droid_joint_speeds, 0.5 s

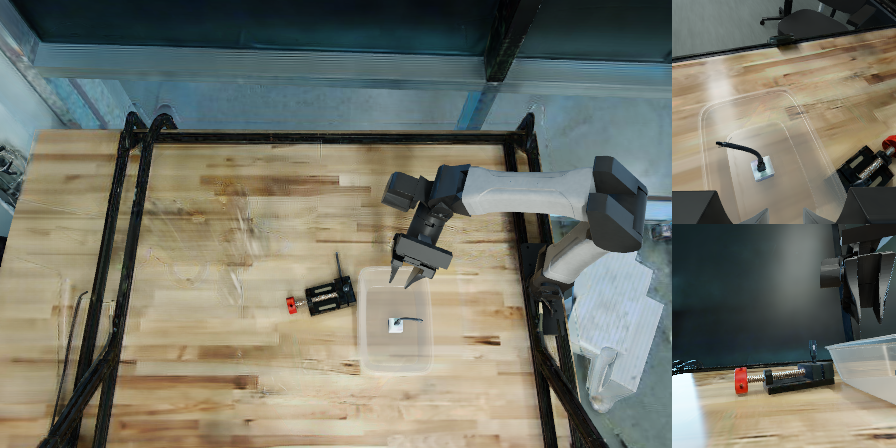R joints -18 91 61 -51 -53 -88, 315 11 105, 33 73 -60, 94 -33 11, 29. Camera 447 294 1083, -1 -38 -93, -100 0 1

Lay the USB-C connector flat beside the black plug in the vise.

[0.02, 0.12, 0.02, -0.01, -0.05, -0.07, 0.61]
